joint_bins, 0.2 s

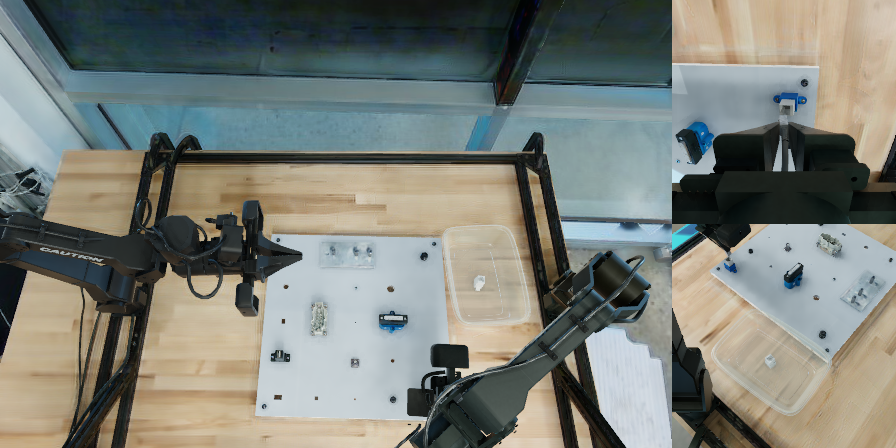R joints 40 110 88 -69 12 42, 291 202 100, 11 -17 -98, 3 99 -16, 8. Camera 475 296 1021, 0 -43 -90, -100 -1 0

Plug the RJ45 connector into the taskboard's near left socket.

130 128 124 132 131 130 0
